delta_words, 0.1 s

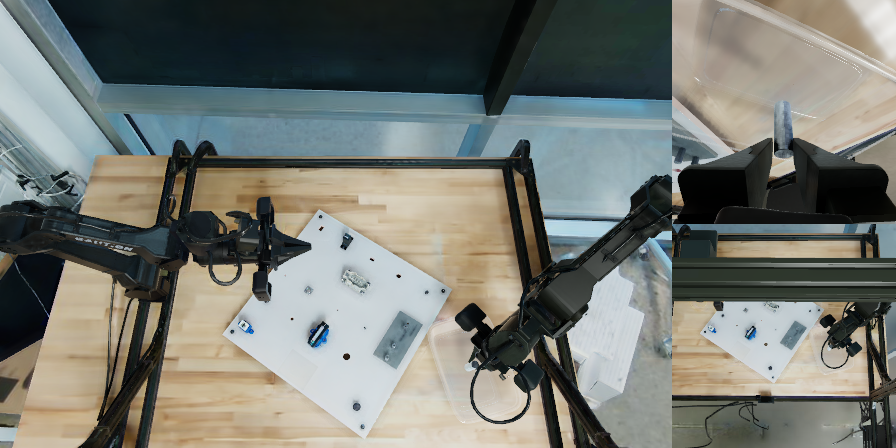R 287 945 132, -37 87 -32, 64 0 -77, 16. Camera 1033, 0 90 43, 100 0 0

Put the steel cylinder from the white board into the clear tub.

R right 1 down 28 away 1 tipaway 0 close 16
